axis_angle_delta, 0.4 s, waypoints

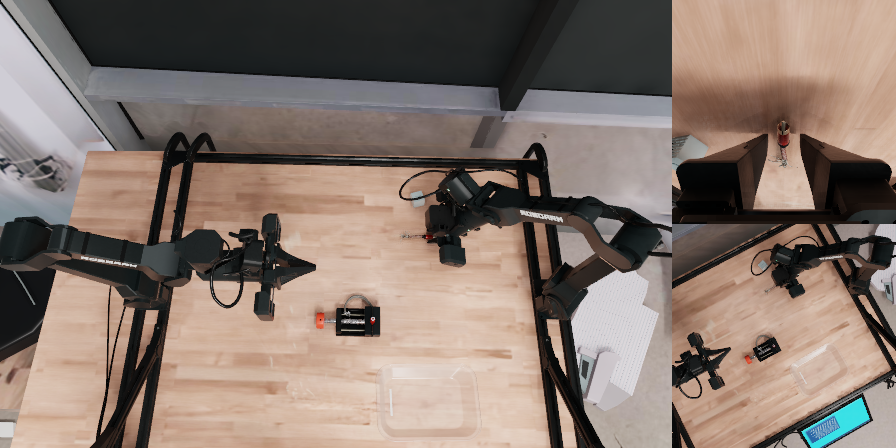R 266 -165 17, 48 -1 -88, 0 100 -1, 27. Camera 493 275 1124, 1 -39 -92, -100 -3 1

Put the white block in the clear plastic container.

position: 0.0 -3.6 4.5; rotation: 0.00 -0.30 0.95 5.9; gripper: 4.7
